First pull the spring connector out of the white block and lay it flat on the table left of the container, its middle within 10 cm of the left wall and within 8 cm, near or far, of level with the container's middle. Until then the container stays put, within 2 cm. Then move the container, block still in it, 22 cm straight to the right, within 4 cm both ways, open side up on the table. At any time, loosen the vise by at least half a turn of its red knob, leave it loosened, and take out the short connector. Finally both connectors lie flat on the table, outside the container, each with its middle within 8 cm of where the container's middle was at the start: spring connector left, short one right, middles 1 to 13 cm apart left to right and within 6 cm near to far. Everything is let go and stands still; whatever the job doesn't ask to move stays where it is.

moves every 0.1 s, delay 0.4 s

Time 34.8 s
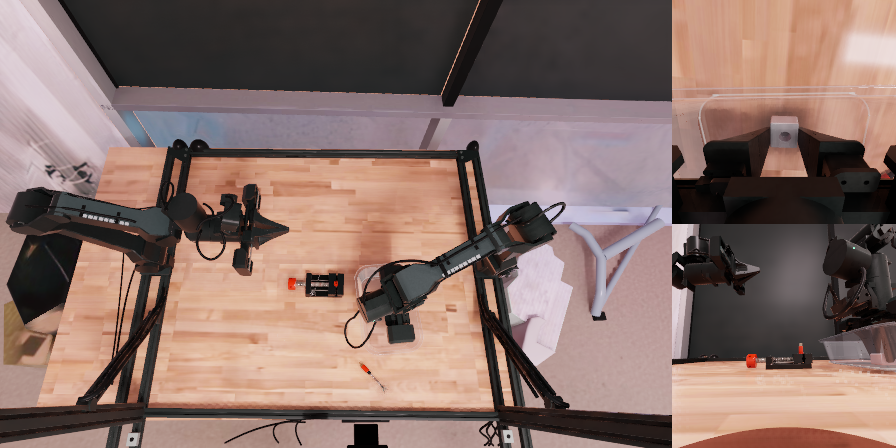C566 R546751301501600500508500400029

R501500535
R500500536
R499500536501500501490
R500500535
R501500535
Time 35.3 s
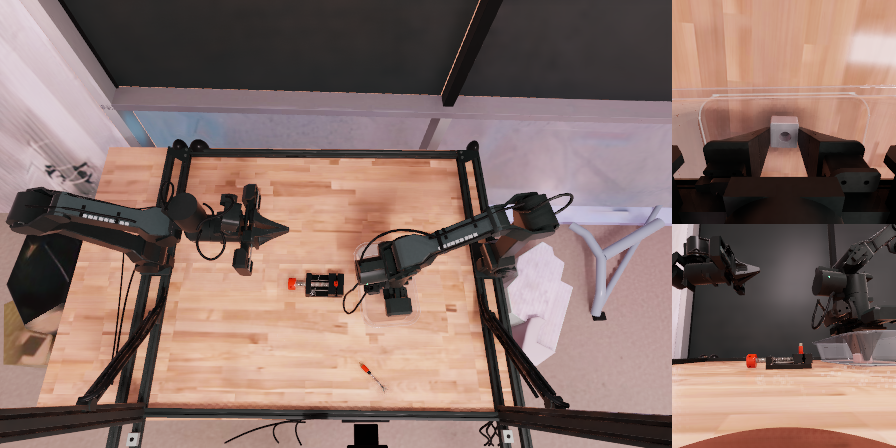C566 R546751317501600499508499400029

R500500535
R499500533
R500500530
R500500525
R499500520
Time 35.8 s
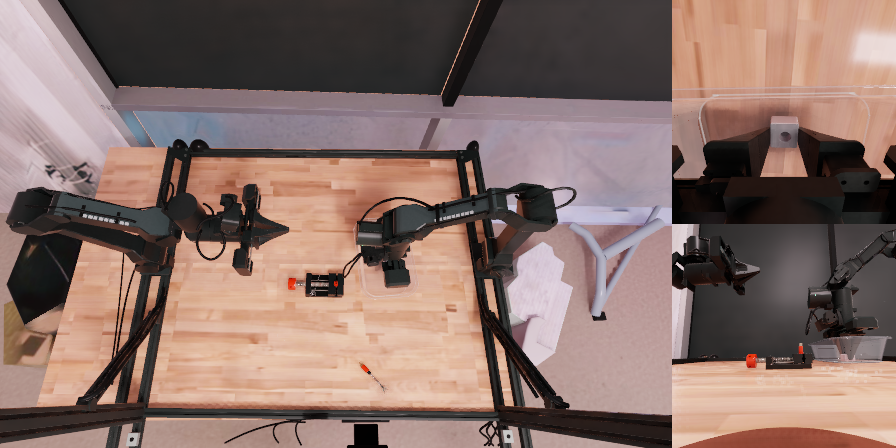C566 R546751335500600499508499400029

R500500514
R500500512
R500500510
R500500509
R500499507
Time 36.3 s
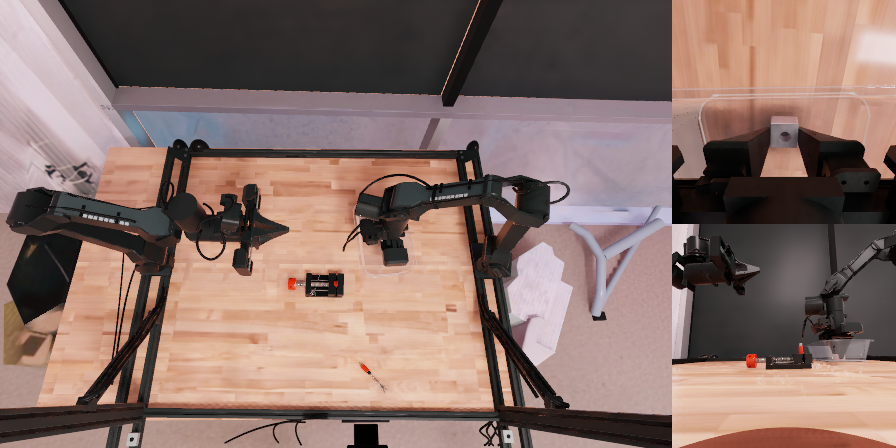C566 R546751348500600499508499400029

R499500506
R500500505
R500500505
R499499506
R499499504
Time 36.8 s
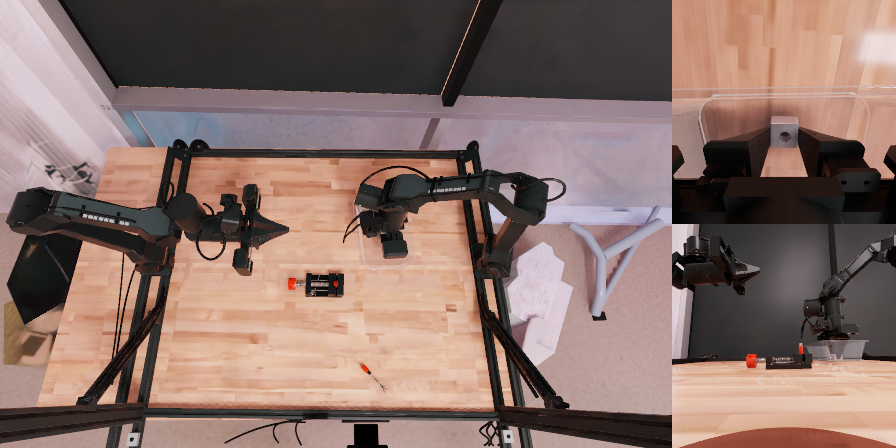C566 R546751352500600499508499400029

hold
hold
hold
hold
R501503500
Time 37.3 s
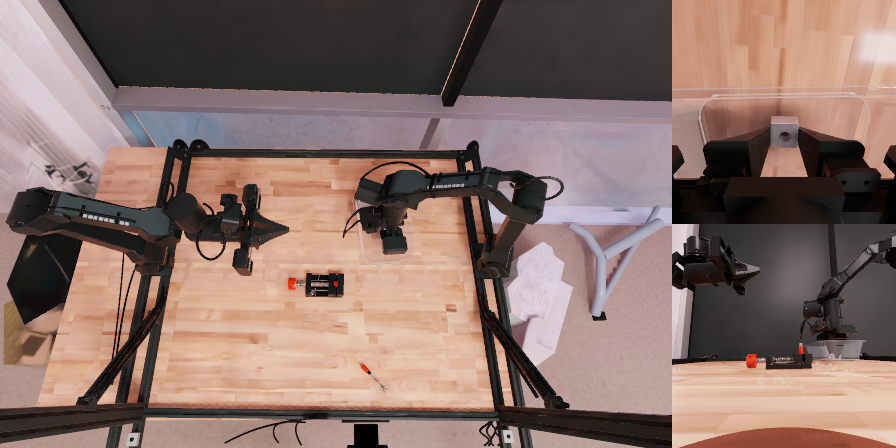C566 R545751355500600499508499400029

R500506500
R500507500
R500505500
R501503500
R500502500
R499501500501500500514
R500501500501500500511
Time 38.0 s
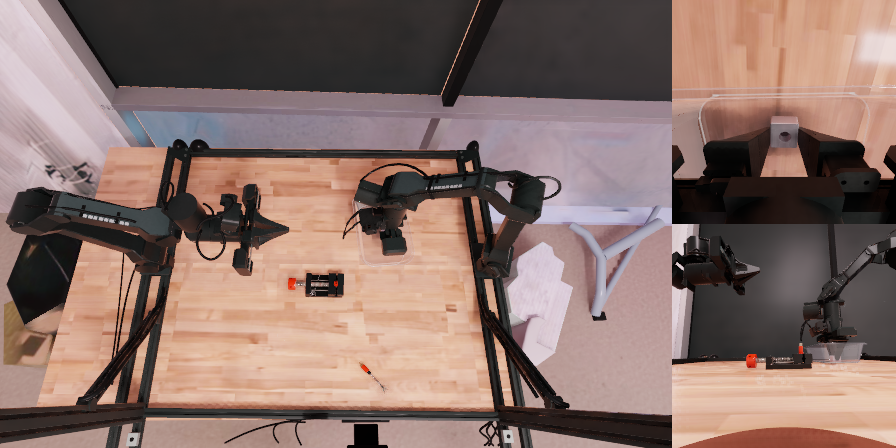C566 R545753354500600499508499400029

R500500500500500500509
hold
hold
hold
R499486498
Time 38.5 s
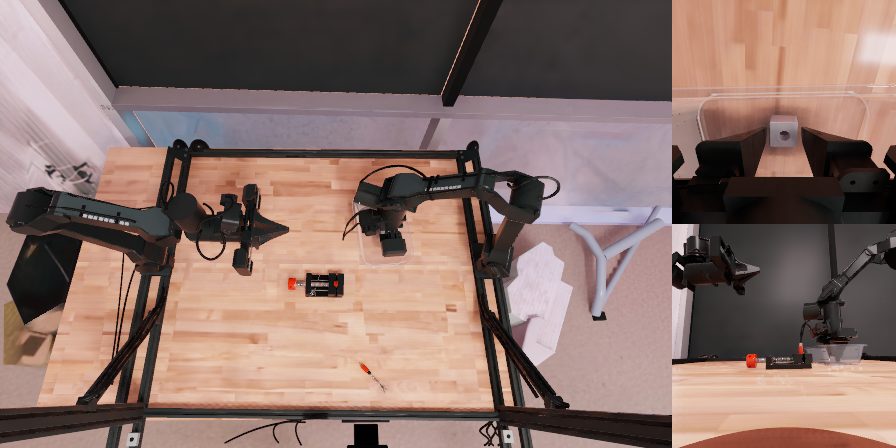C566 R545754354500600499509499400038

R497472497501500501500
R489459490504500503508
R483454485506501505508
R476465481506501507507
R474479480505501506500
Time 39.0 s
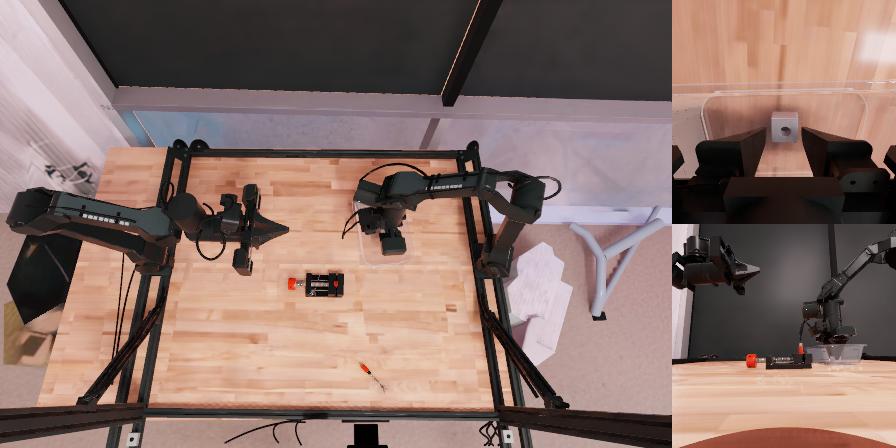C566 R545748354500600499509499400038

R474487480505501505500
R472492479505501505500
R472498478504501505500
R470501478504500505500
R482501487503500503500
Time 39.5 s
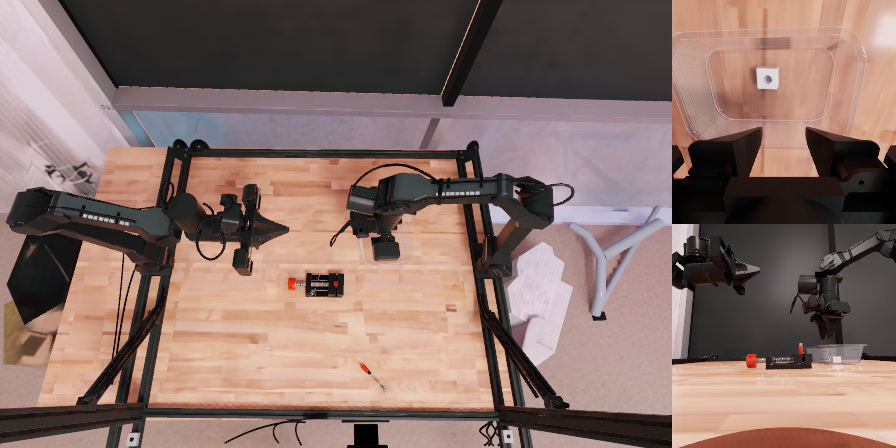C566 R533734345490599509507509401047

R482500486503500503500
R476501483503501504500
R470501477504501505500
R482501487503500502500
R482500487503500503500
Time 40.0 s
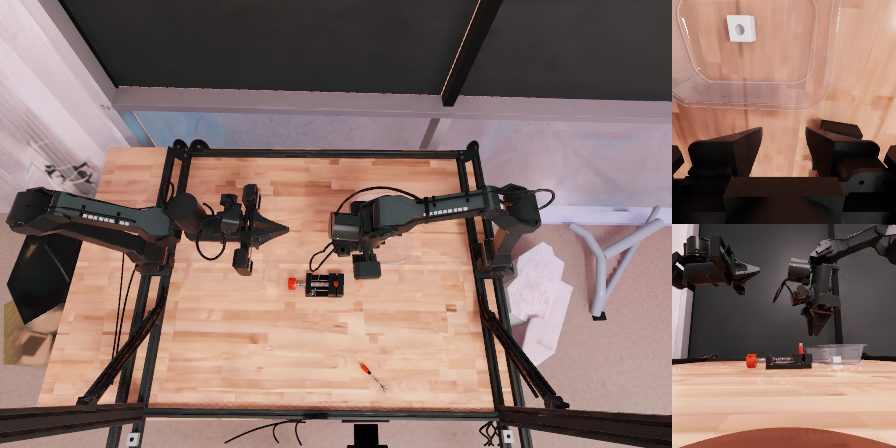C566 R521734336484598515506516402047

R476500483503501504500
R470500477504501505500
R482500487503501503500
R482500487503500503500
R476500483503500504500
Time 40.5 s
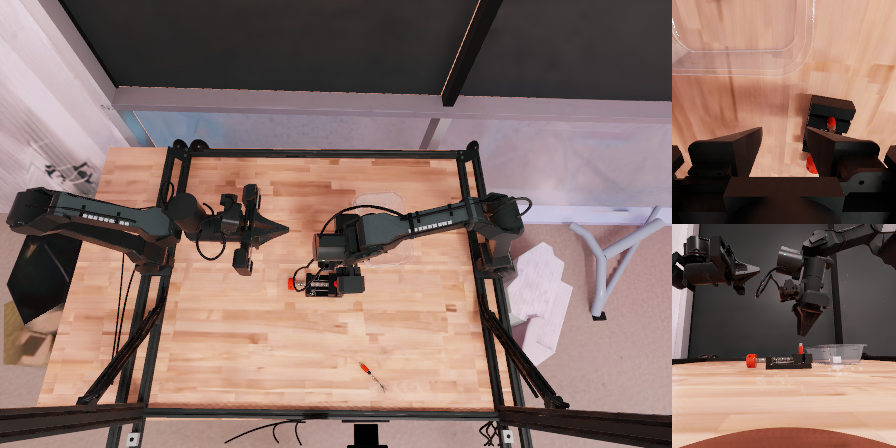C566 R511734328479596520505522402047

R470500476504500505500
R482500487503501503500
R483504492503501503500
R479508492504501504500
R478509489504500504500
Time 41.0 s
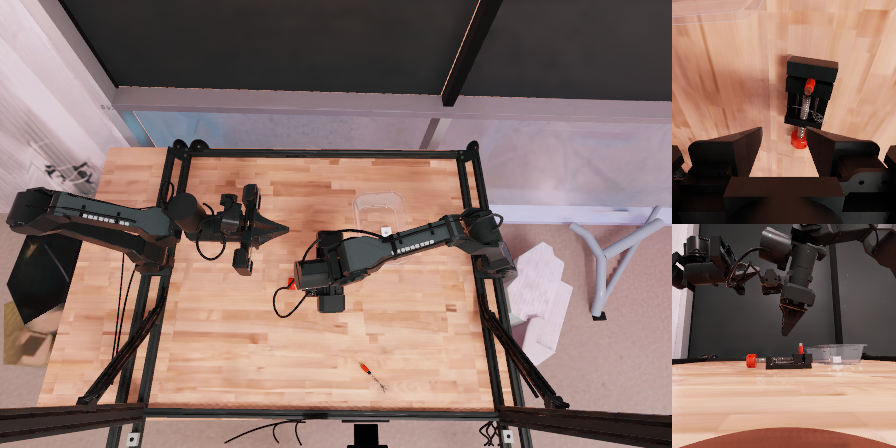C566 R499735319472593526503527404047

R482508491503500503500
R488505495502501502500
R492506500502501502500
R494508502
R495509502502500501500
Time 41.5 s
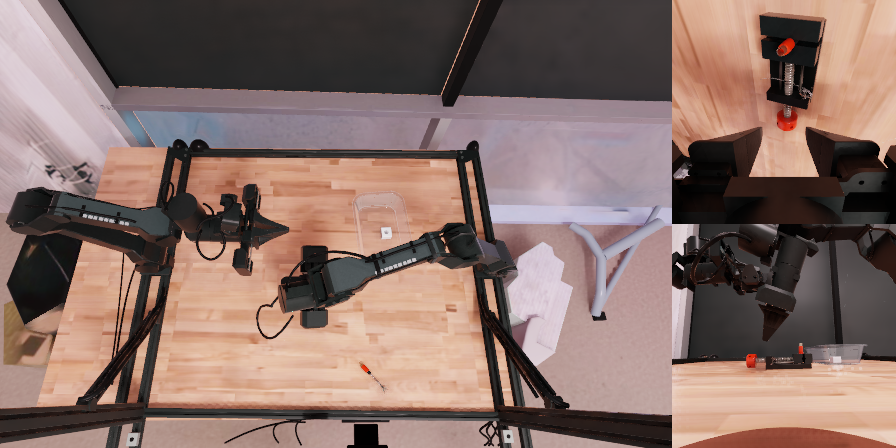C566 R488739313467589532501534406047

R497507502
R497506503501500501500
R497506502
R497506502501500501500
R497504502
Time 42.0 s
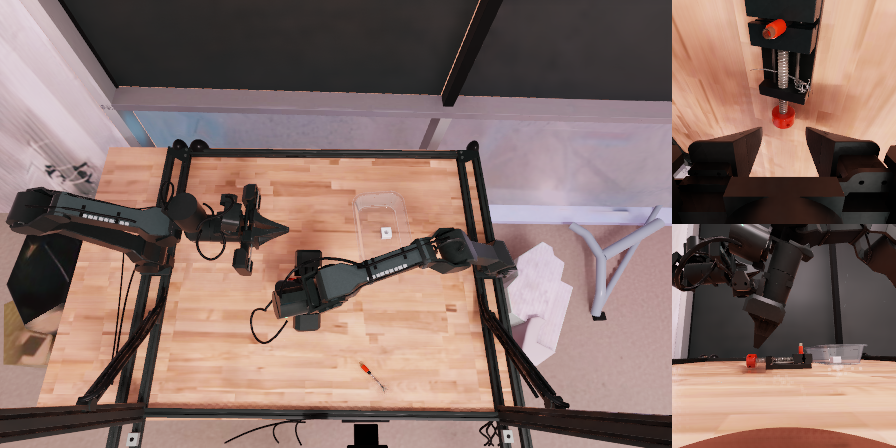C566 R485742313465587534499536407047

R498504502501500501500
R499502500
hold
hold
hold
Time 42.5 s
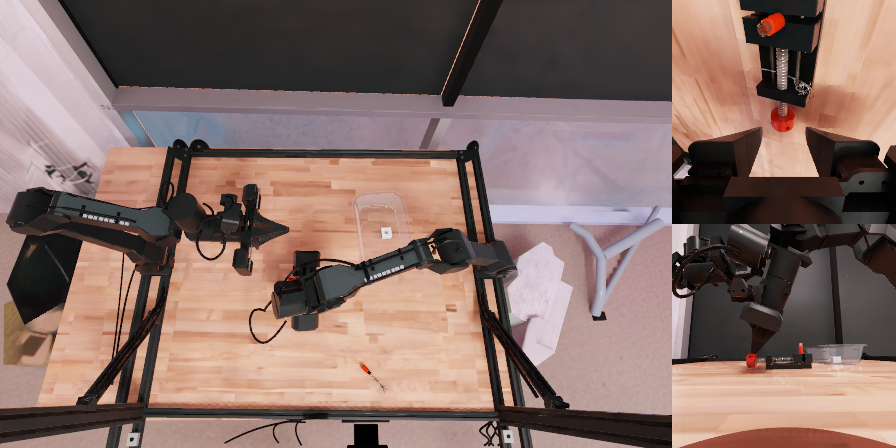C566 R484744314464586535499537407047

R497506503506501500494
R494512505511501500494
R495511504510501500500
R496509504508500500495
R496506504507500500495
R496506505506500500500
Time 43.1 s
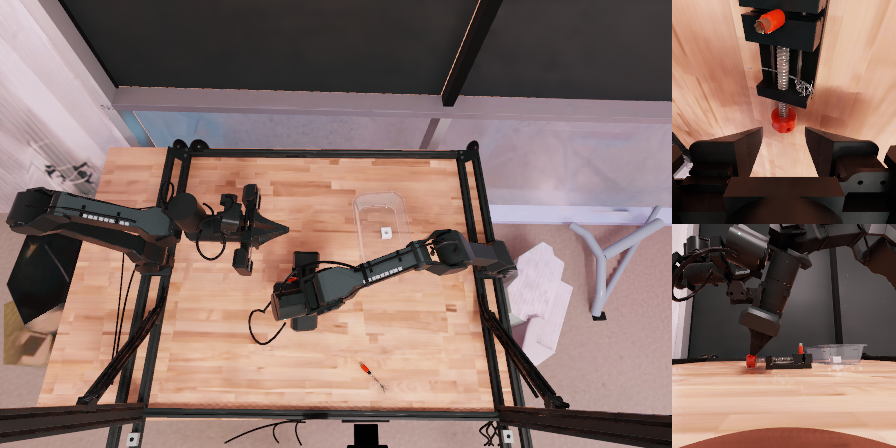C566 R483746315464584539498542409045

R497505504505500500500
R497505503505500500500
R499503502503501500474
R499501501501500500474
R500500501500500500481
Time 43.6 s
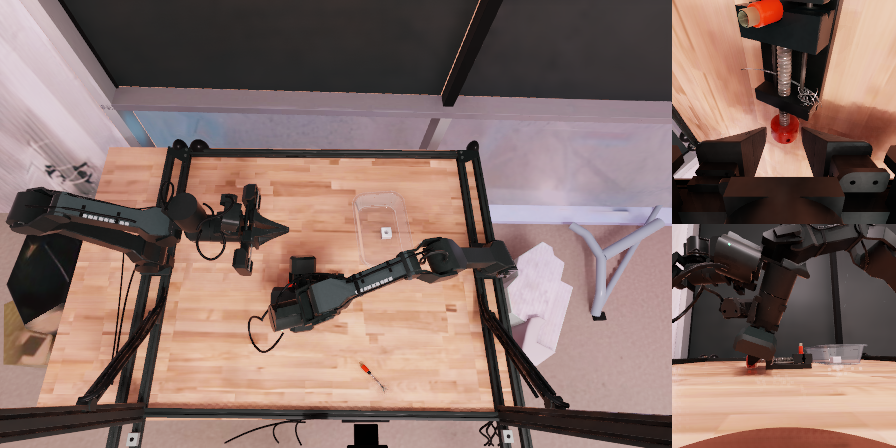C566 R481750317464578551499554416038

R501500501500500499481
R500501500500500500481
R500500499491500500490
R500501500483500500490
R499500500479499501490
R500501499479499501490
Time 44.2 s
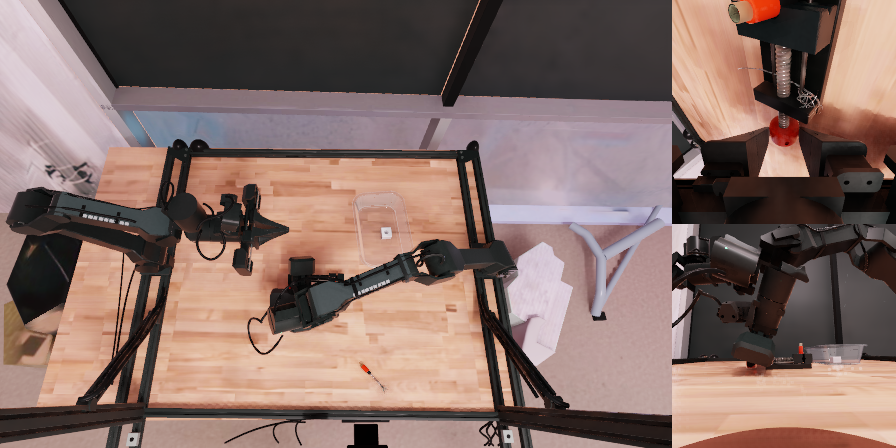C566 R481751317464577553499556417032

R500501500479499500490
R501501500478499500490
R500501499478499500490
R501502499479499500490
R500500498479499500490
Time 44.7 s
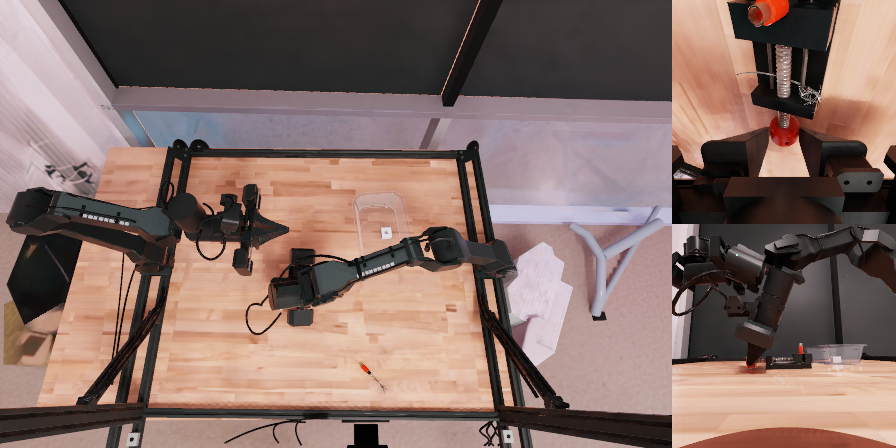C566 R481751317463588529498530405032

R500501499479499500490
R501501499479499500490
R501500500479499501490
R500500499478499501490
R501500498478498500490
